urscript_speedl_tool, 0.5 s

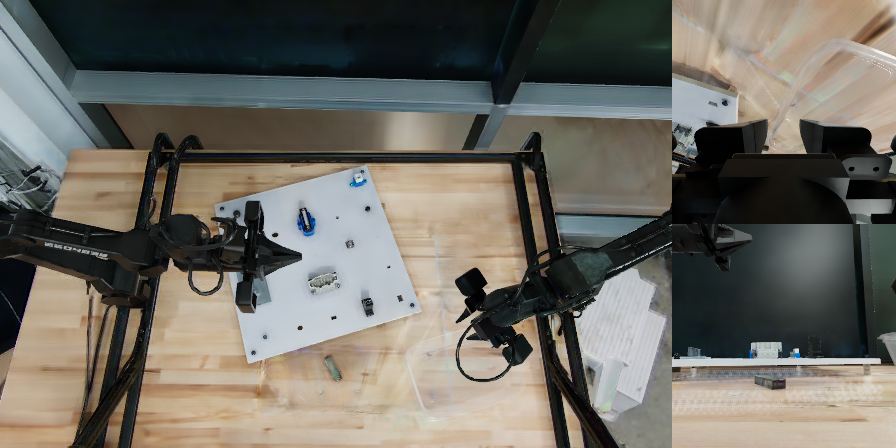R 256 958 207, -52 84 -15, 52 18 -83, 33. Camera 1049, 0 91 41, 100 0 0

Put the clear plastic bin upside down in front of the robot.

speedl(in_tool([0.022, 0.008, -0.010, -0.05, -0.13, 0.33]), a=5)
rq_move(146)
